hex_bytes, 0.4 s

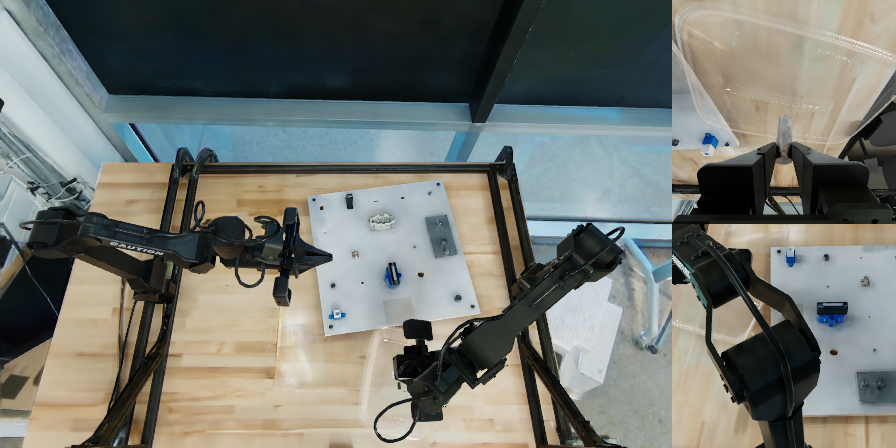R 134 920 98, -50 86 0, 3 1 -100, 16. Camera 1038, 0 90 43, 100 0 0

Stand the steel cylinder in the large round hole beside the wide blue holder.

8A255E71980975884AFFF
